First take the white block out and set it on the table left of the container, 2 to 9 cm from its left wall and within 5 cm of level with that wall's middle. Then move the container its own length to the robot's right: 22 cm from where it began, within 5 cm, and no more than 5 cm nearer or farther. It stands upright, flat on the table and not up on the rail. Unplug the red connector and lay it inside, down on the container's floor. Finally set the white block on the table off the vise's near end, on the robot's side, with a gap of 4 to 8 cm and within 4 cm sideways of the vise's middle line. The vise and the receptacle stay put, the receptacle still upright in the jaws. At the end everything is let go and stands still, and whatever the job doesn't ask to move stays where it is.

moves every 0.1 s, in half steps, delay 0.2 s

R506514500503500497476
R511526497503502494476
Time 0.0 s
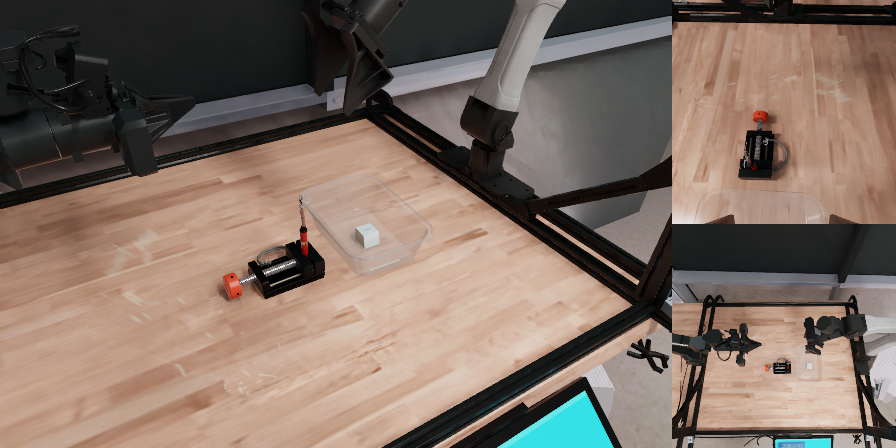C536 R495580427437568461448500585074

R525564497508504486487
R542602494513504476508
R559640497518506467500
R564656499520510463500
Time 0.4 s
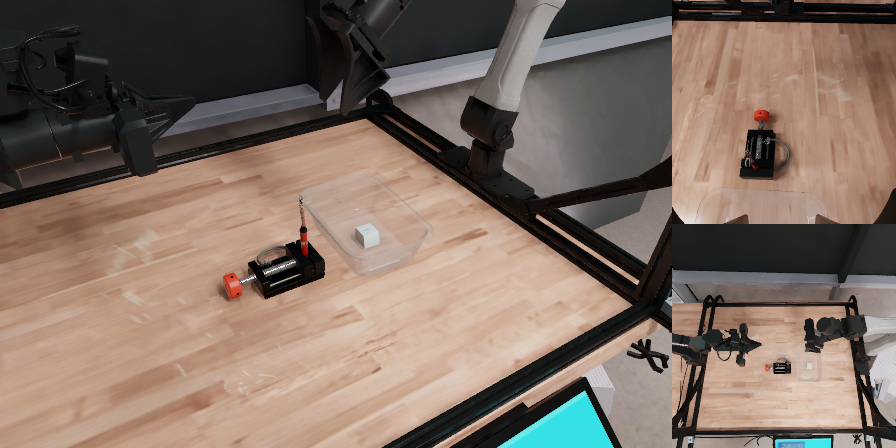C536 R497582426438569462447500585051

R561656499521512465500
R555652499521512465500
R547632499518512470500
R541612501514512475500
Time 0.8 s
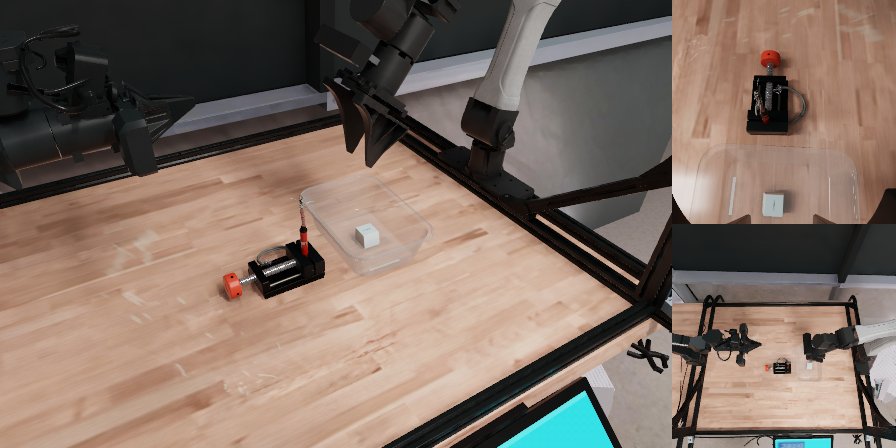C536 R507604425451582470448500585048

R530580501510510484500
R521560501506508489500
R511540503504506493500
R508530506506506494500
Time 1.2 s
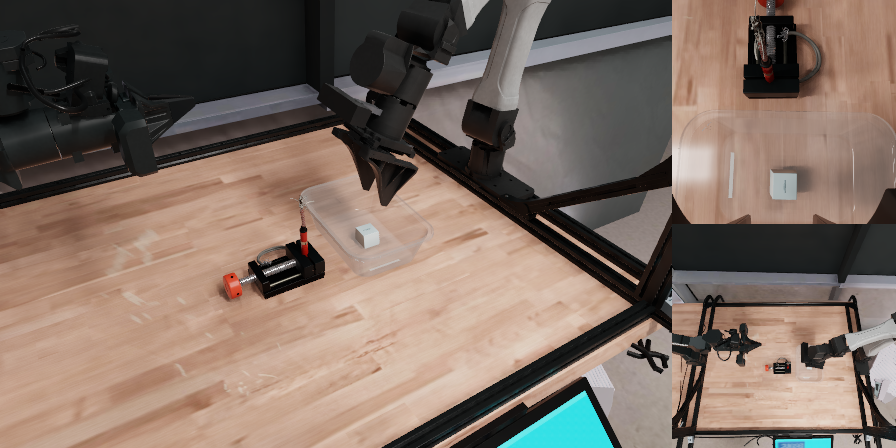C536 R513618425461589477451501587048

R510526507506504494500
R511524508506504494500
R513524510506502494500
R513524510506502494500
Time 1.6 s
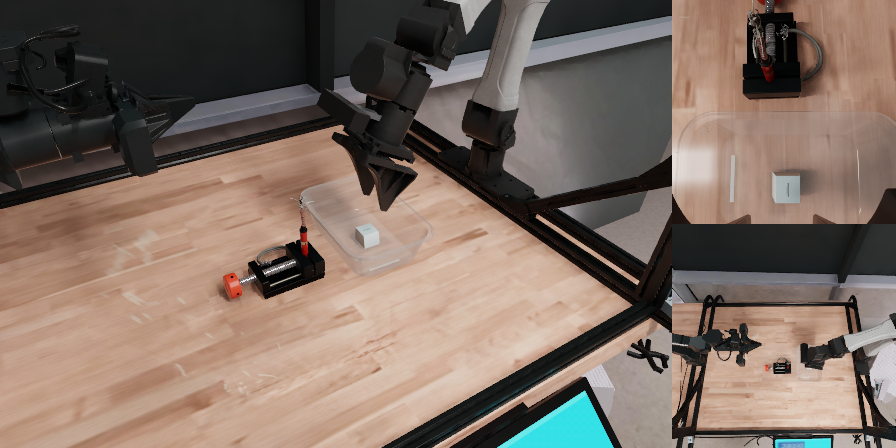C536 R513619424460589477452501588048

R513522510506502494500
R508516508504500496500
R503506503
hold
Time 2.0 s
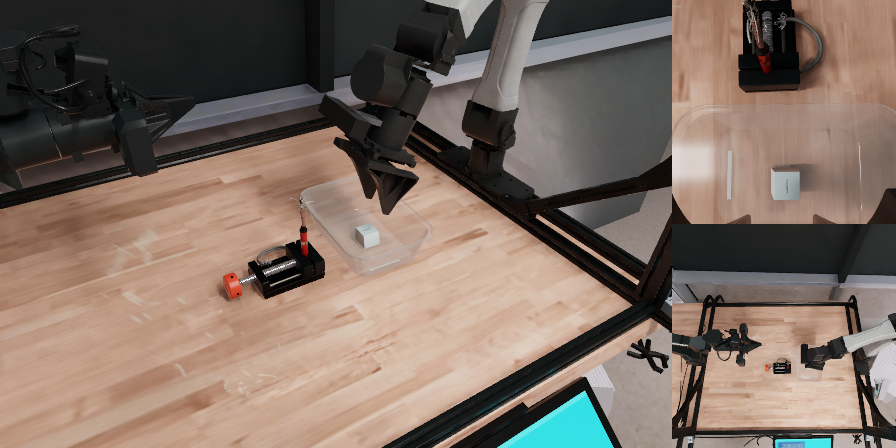C536 R514622425462590479453501588048

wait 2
R496514499
R492528497
R484550496
R479562493501498501500
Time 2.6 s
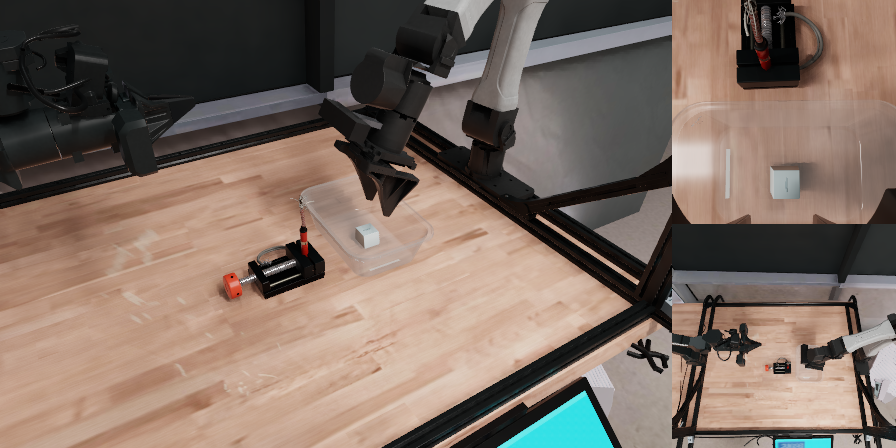C536 R514623425462590480453500588048

R476558490
R473546487497496506500
R473526487496496507500
R475514489496496507500
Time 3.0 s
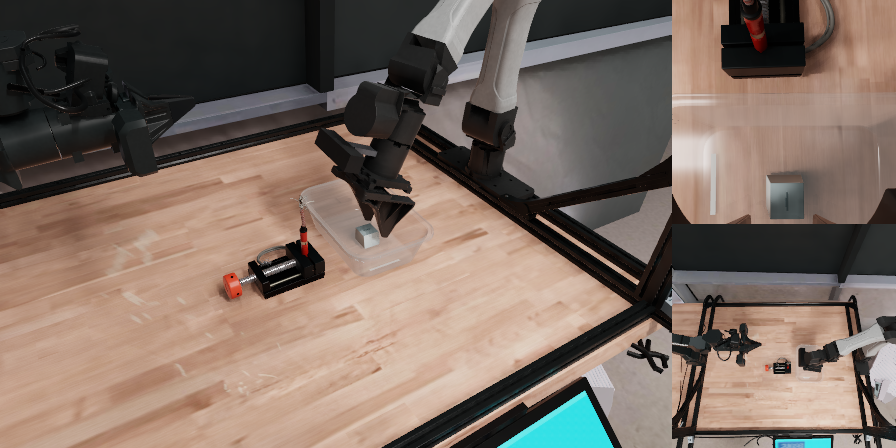C536 R514634425465592482453499588048

R480504492494498506500
R487500496
R492500500
R494500500
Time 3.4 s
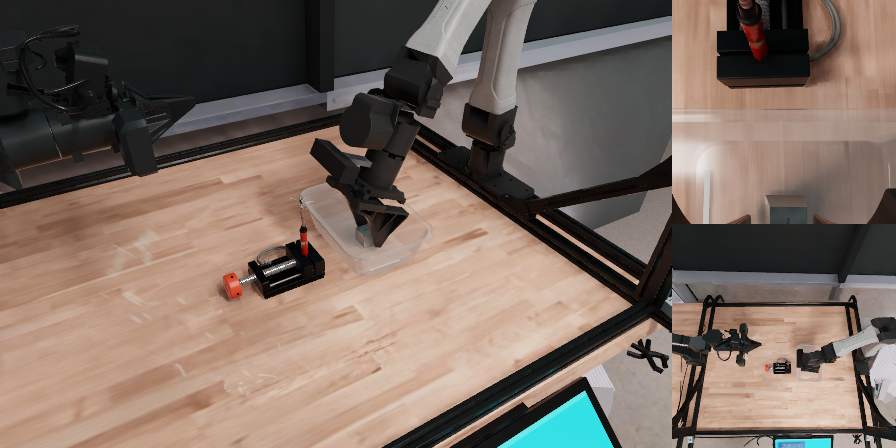C536 R511637423463591481452499588048

hold
hold
hold
hold
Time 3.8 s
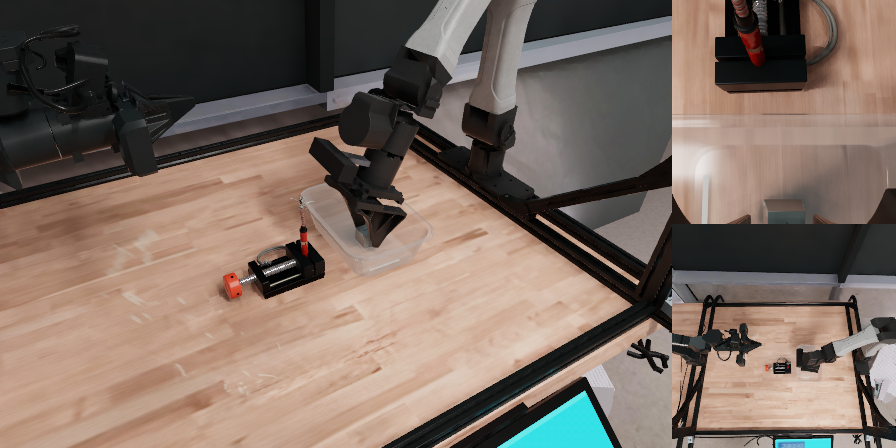C536 R510637423462591480453499588048

hold
R501500499501498499460
R501500499501498499460
R501500499500500500464
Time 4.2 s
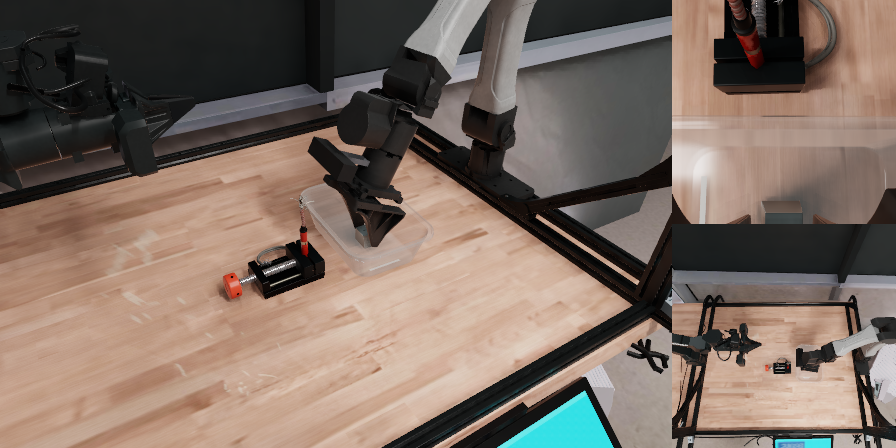C536 R510637423462590480452499588042

R500500500500500500474
R500500500500500500474
R500500500500500500474
R501482501
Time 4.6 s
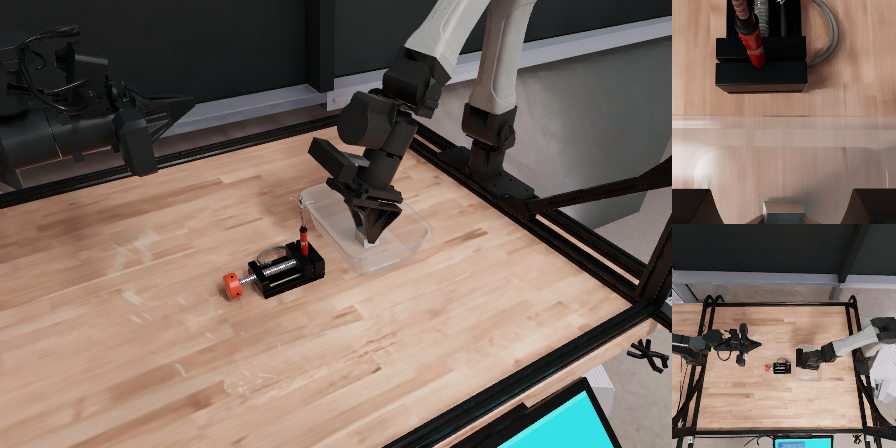C536 R510637423463590480452500588027

R501464501
R503416500
R501370499
R517358458
R544376425
R579434395503502494490
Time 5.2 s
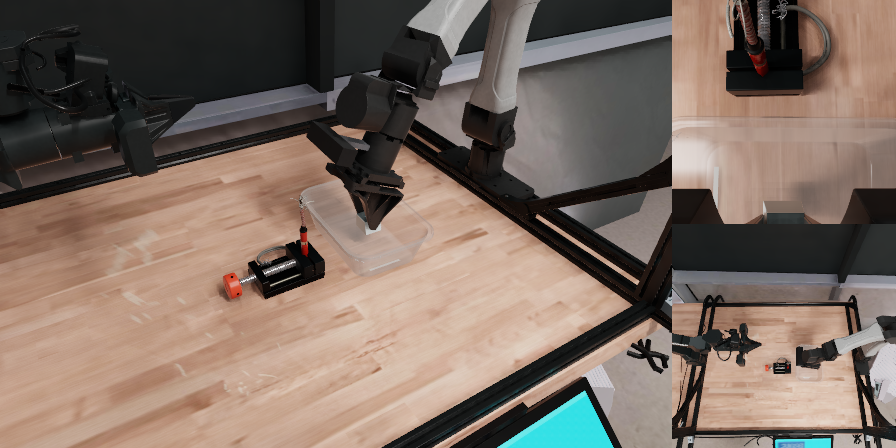C536 R510626422463591480452500588027

R595478385507506490490
R586508388508514492490
R575514388506518494490
R548538418501518499490
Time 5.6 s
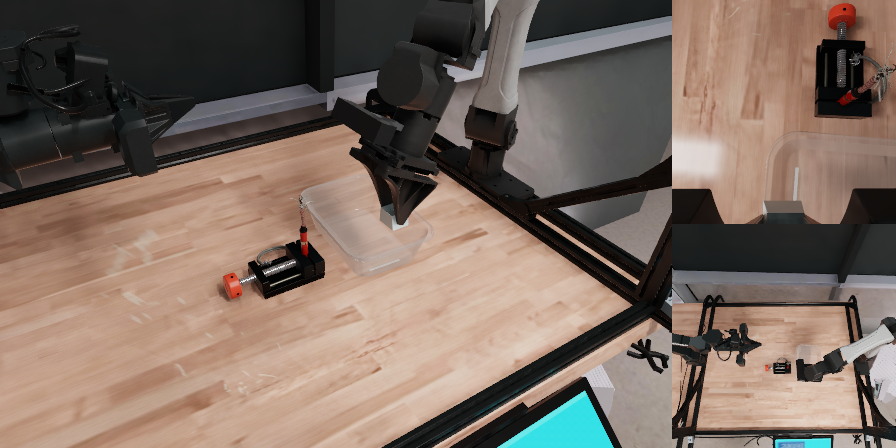C536 R520614402464590475445501584027

R524560439497518503490
R504578473499516504490
R492586489497514506490
R490572490494510506490
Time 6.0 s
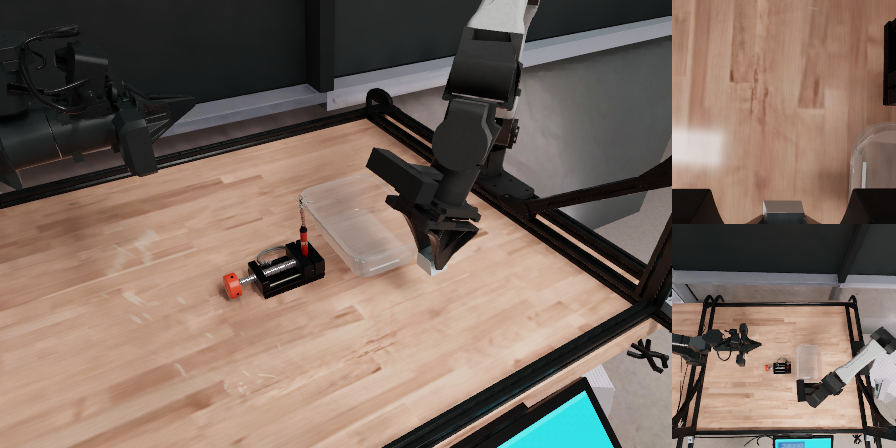C536 R530623389466592479447499585027

R487556484492508506490
R486532477490506507490
R486520477490506507490
R490508484492506506490
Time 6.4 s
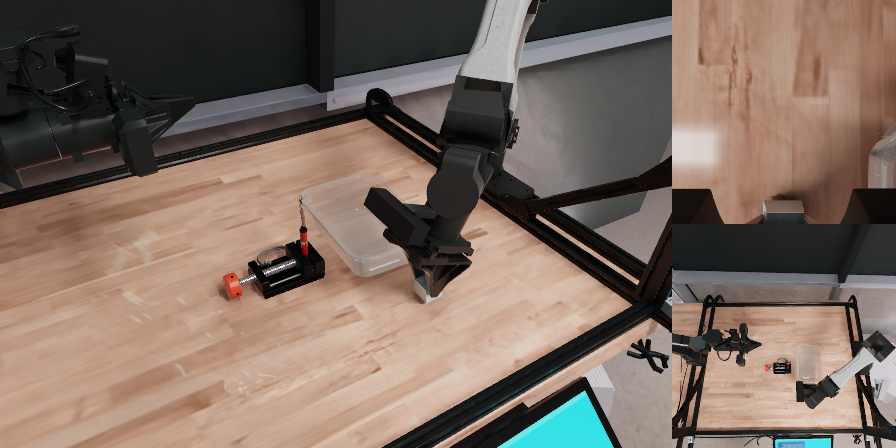C536 R530635390466592483449497586027

R492502492493506504490
R493502496496506504490
R494502497497504503490
R496502499
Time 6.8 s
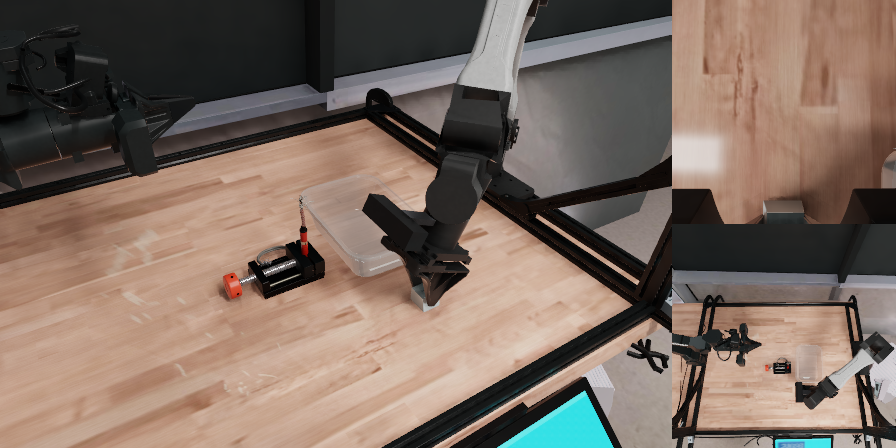C536 R530637388465591480450499586027

R496502499
hold
hold
hold
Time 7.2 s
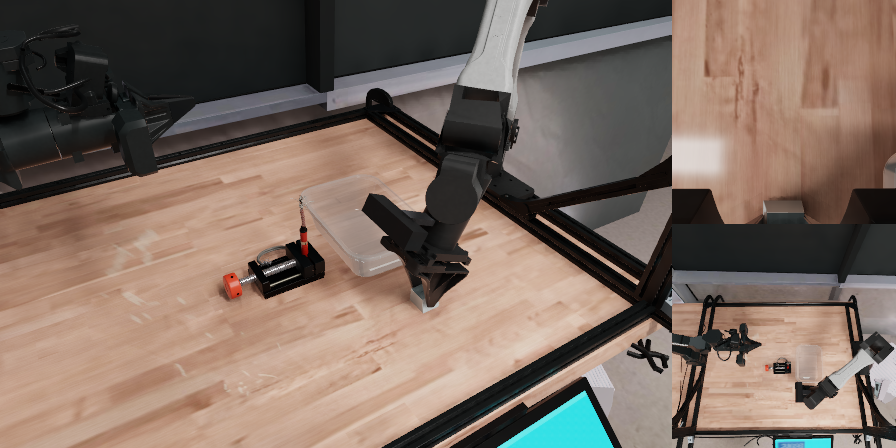C536 R529637388464591479450500587027

hold
R500502503501502501518
R500502503501500501518
R500502503501500501517
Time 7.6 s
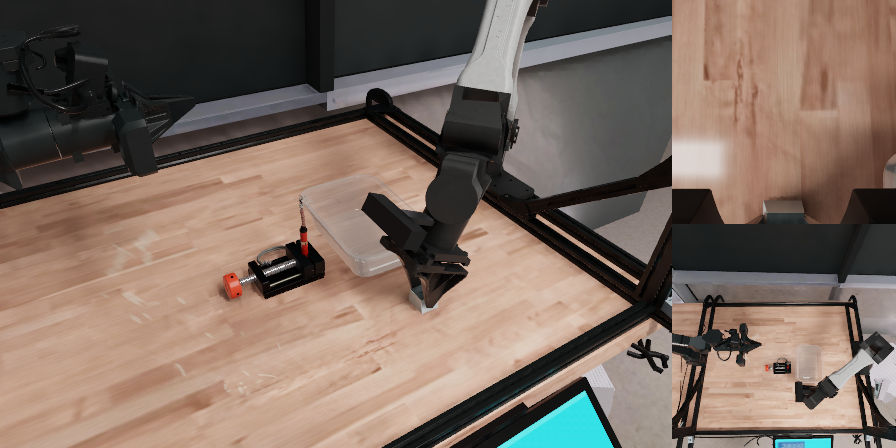C536 R529637388463591479451500587027

hold
R500496497
R500496497
R501496496
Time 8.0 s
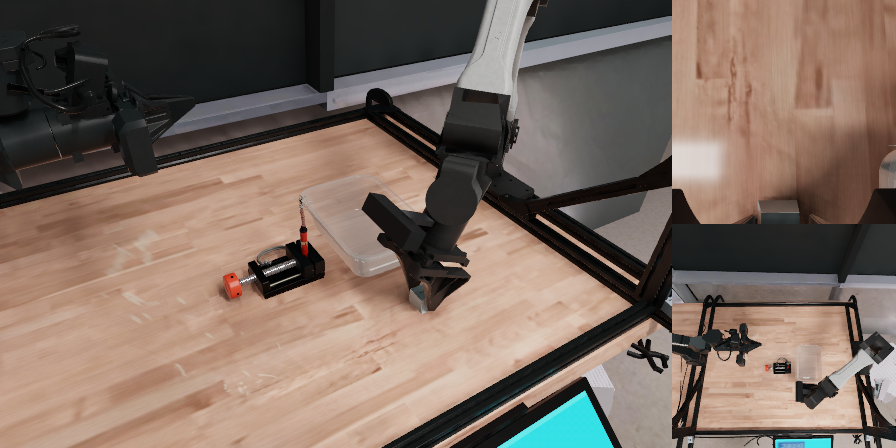C536 R529638389462591480452499588042

R500496497
R500478497
R501460499
R497414508503498506500
R493370518503496514500
R480370548507496535500
R473392575514496554500
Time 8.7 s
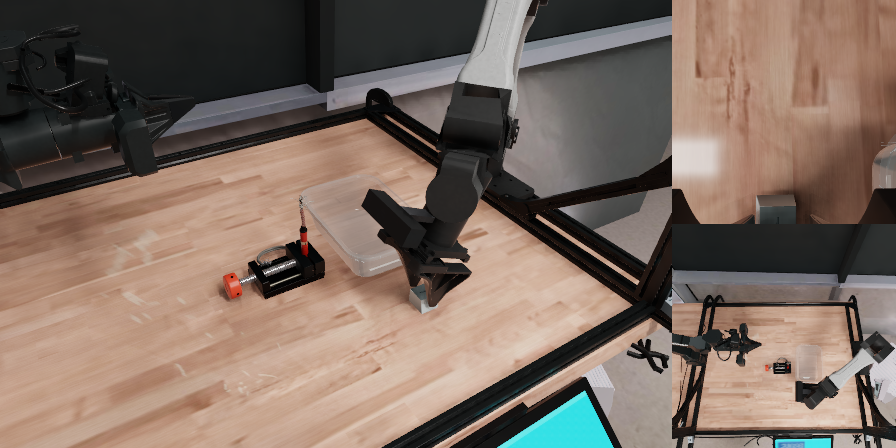C536 R529634389462591483452497588042

R476444583520496551500
R480484582525498542500
R482498555521500527500
R486490528511500517500
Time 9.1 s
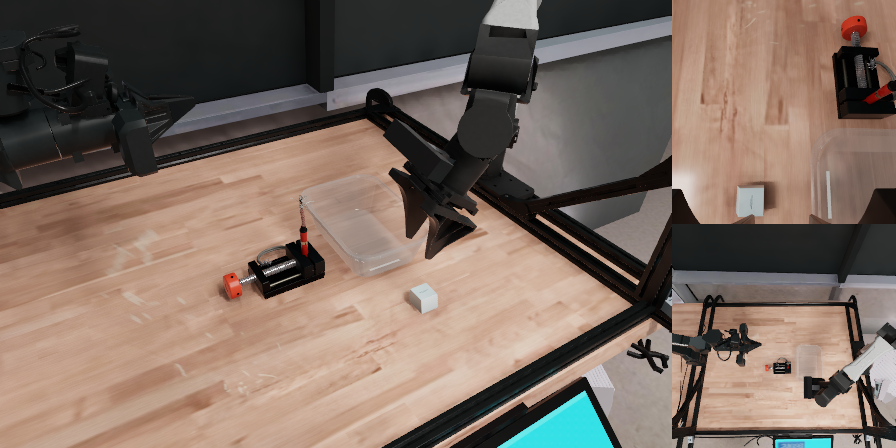C536 R526619396444581483452485587042

R489480508501498510500
R494482503499498507500
R499484501499496504500
R499484501
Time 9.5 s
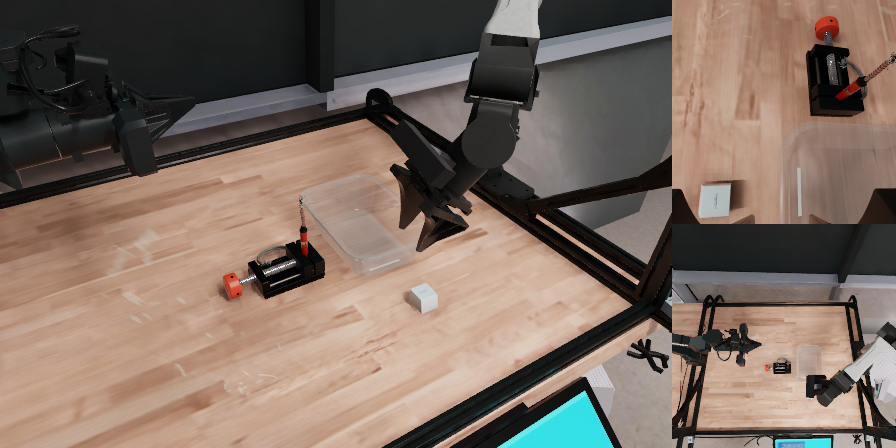C536 R524620401438578489454475585042

R500486500
R500492500
hold
hold
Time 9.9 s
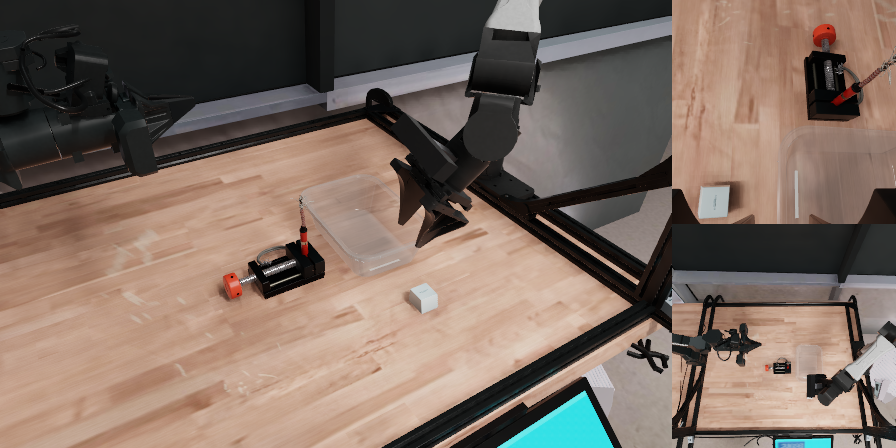C536 R524618401437577488453475585042

hold
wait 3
R494518500
R489534503
R482554504
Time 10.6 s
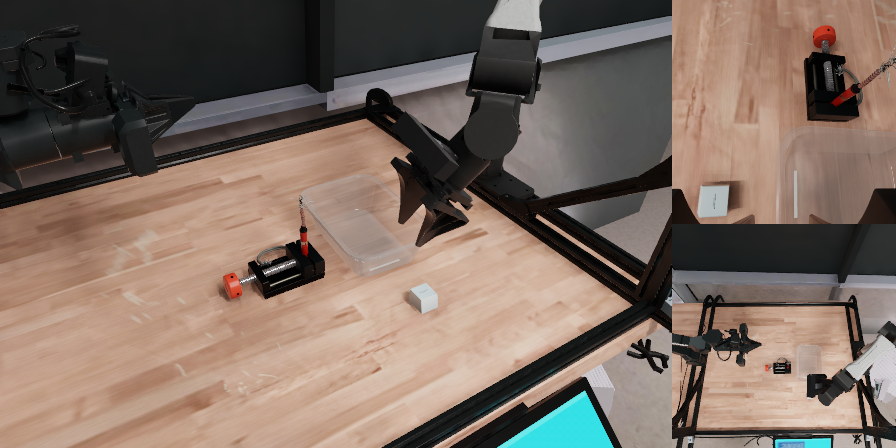C536 R524618401437576488453475585042

R476564501
R476558496
R482548493
R490526487
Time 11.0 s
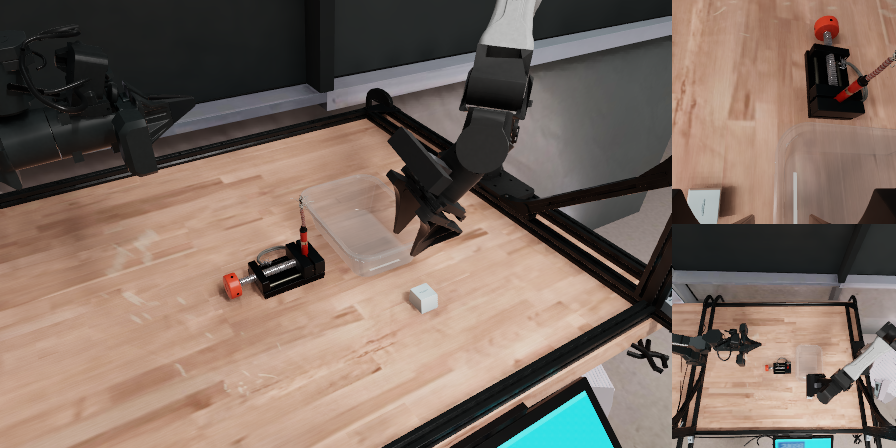C536 R522625403436576488453474584042

R493516487
R497512492
R499514496
R500516500
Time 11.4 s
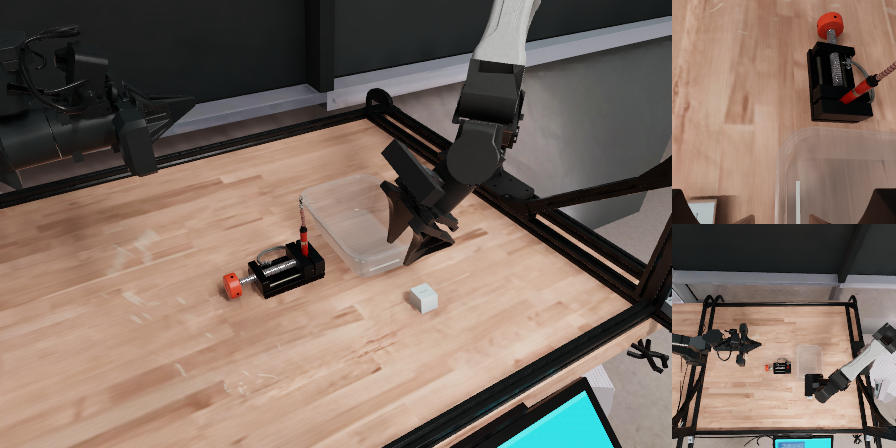C536 R520627402435575487453474584042

R500516500
R501514501
R501508501
hold
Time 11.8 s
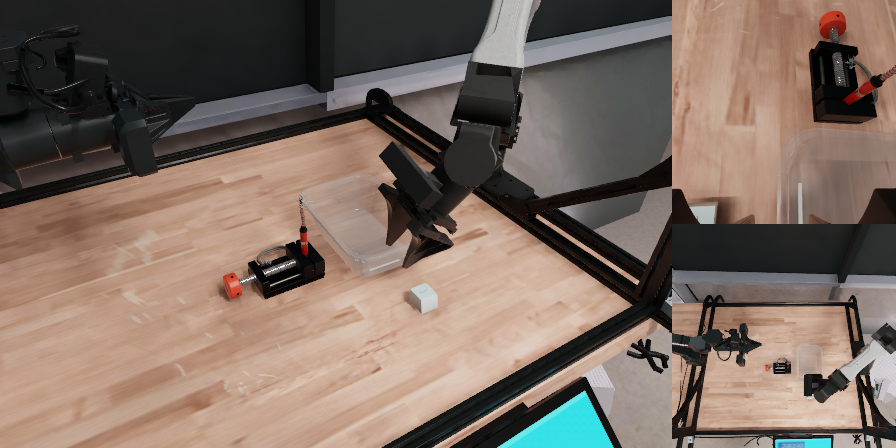C536 R520629402436576487453475584042

hold
hold
R500500500501502501460
R500500500501502501460
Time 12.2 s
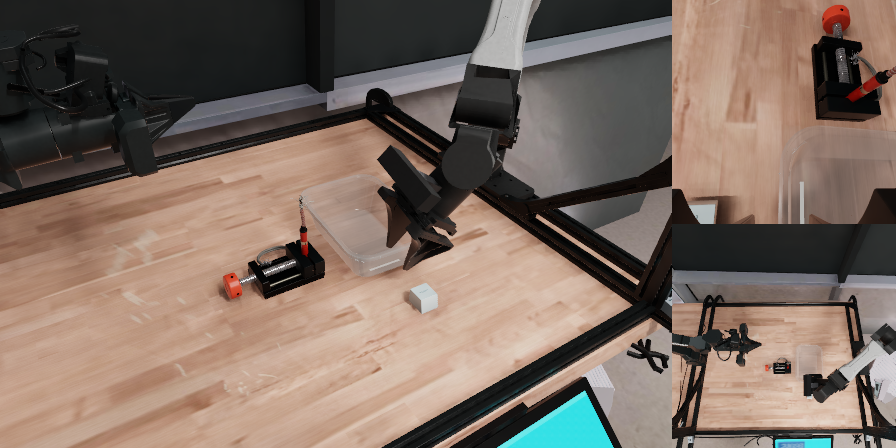C536 R520629402437577487452475584042

R500498500500502503470
R499496499499502501492
R499496499499502501493
R497496500499502501493
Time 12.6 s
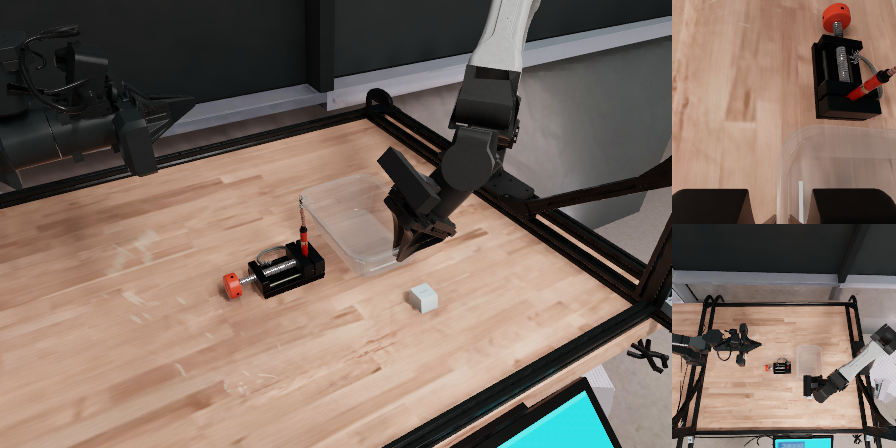C536 R520630402437577488452475584007

R499496499499502501493
R493484507
R490472516
R469466551501500501493
R451458586
R434468620
R429484633503492500493
R432494622503486500493
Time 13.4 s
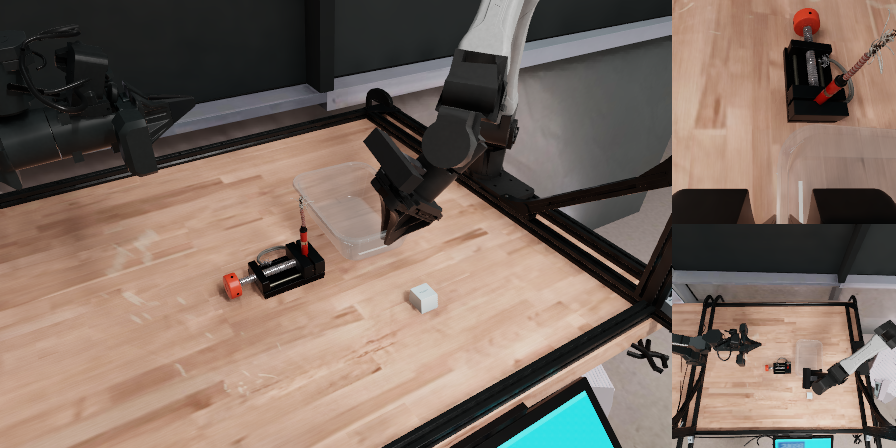C536 R515626411436576490457475587007

R434496609501482501493
R438492588500478503493
R439492575499478504493
R446496559497476506493
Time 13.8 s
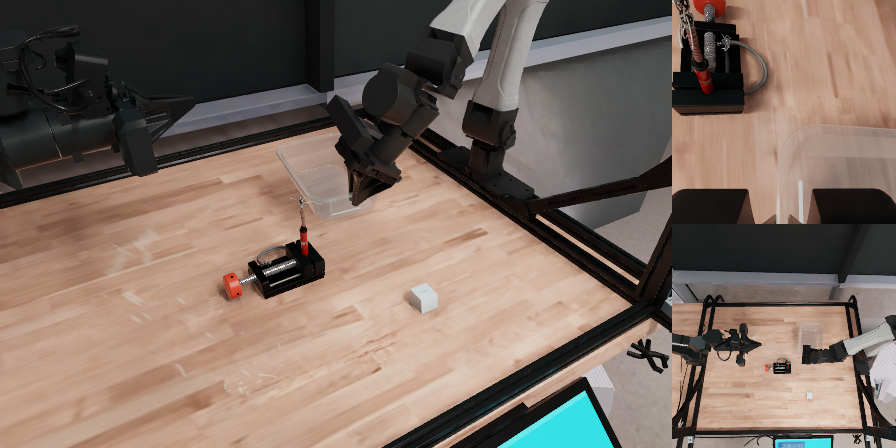C536 R503626435438578495461474588007

R455502551497478506493
R466510534499480507493
R473514521499482507493
R480516506500484506493
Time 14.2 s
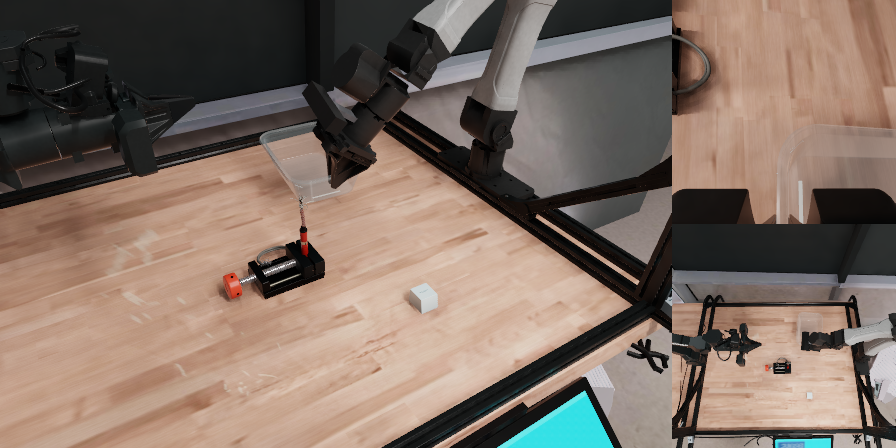C536 R495626448438578493459475588007

R487518499499486504493
R492510494499488504493
R493504496499492504493
R493500496499492504493
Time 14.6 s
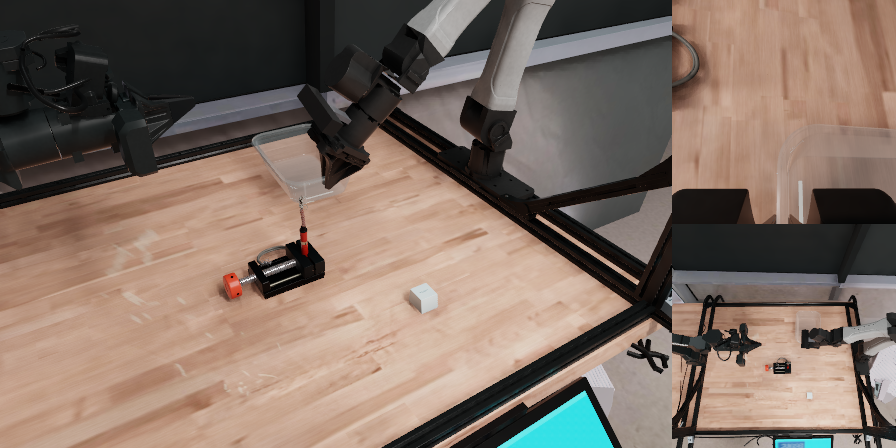C536 R493629450438578490455475586007

R496500496500494503493
R497502497
hold
hold
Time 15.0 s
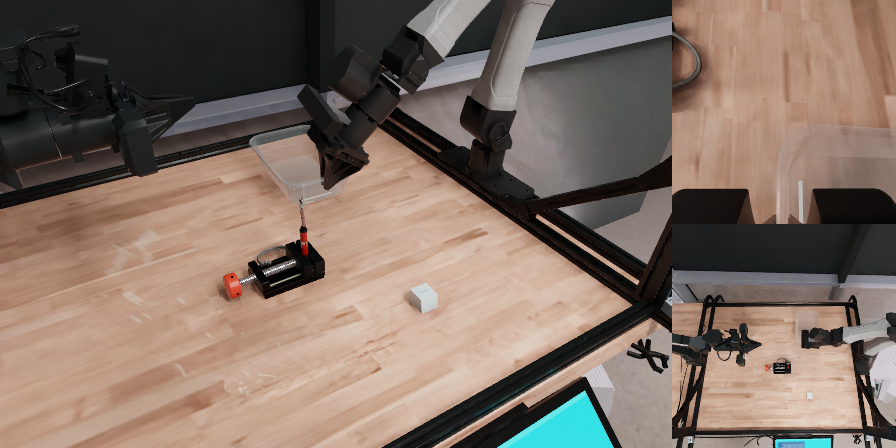C536 R493629450437577489454475585007

hold
hold
hold
hold
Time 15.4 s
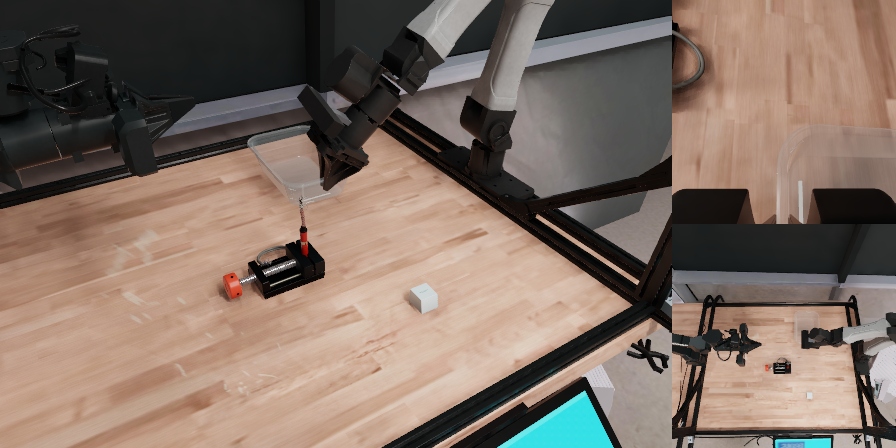C536 R492629449437577487453475584007

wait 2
R501500501500500500527
R501500501500500500527
R501500501500500500525
hold
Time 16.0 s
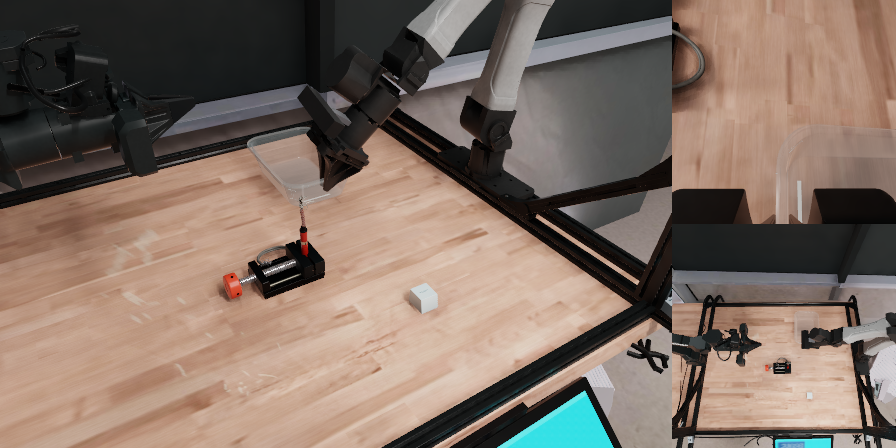C536 R492629449437577487452475584019

hold
hold
hold
hold
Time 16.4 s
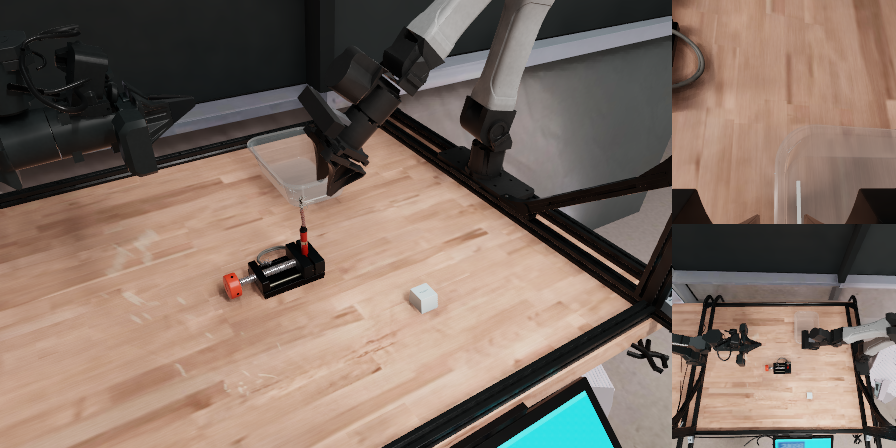C536 R492629449437577487452475584034

R504484499499500501500
R508468494497500503500
R518428476489496511500
R527396456482492518500
R530408405463482528500
R528436364449474534500
R520480342439472533500
